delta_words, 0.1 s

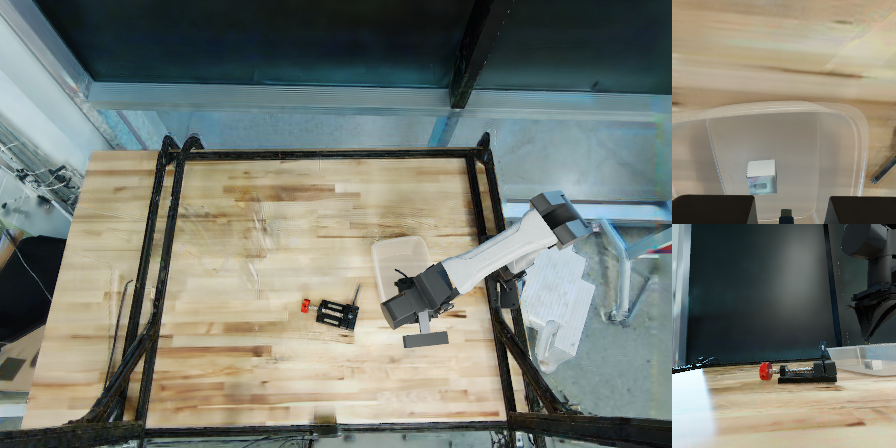R 178 975 260, -6 99 15, -99 -5 -11, 8. Camera 1067, 1 92 39, 100 -1 0

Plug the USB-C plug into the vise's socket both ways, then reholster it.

R right 10 down 7 away 12 tipaway 1 ccw 4 tipleft 2 close 8
